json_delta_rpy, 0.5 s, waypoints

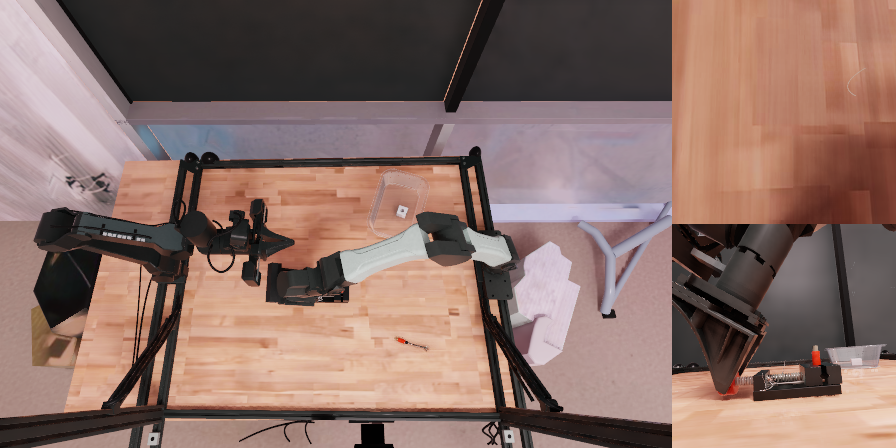R 537 70 24, 54 -11 -84, -2 -99 12, 40. Camera 447 319 1068, -1 -39 -92, -100 0 0

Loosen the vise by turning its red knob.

{"arm": {"position": {"x": -2.4, "y": -0.7, "z": 4.3}, "rotation": {"roll": -25.8, "pitch": 0.6, "yaw": -0.1}, "grip": 0.55}}
